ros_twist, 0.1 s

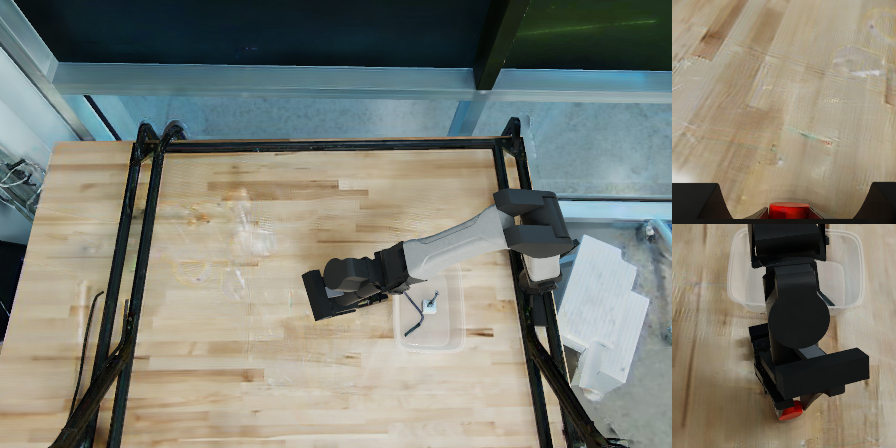R 460 45 29, 66 10 -74, 29 -95 14, 32. Camera 446 316 1076, -1 -40 -92, -100 1 0

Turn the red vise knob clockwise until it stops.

twist: {linear: {x: -0.003, y: 0.008, z: -0.005}, angular: {x: -0.70, y: -0.17, z: 0.01}}
gripper: {position: 0.018}
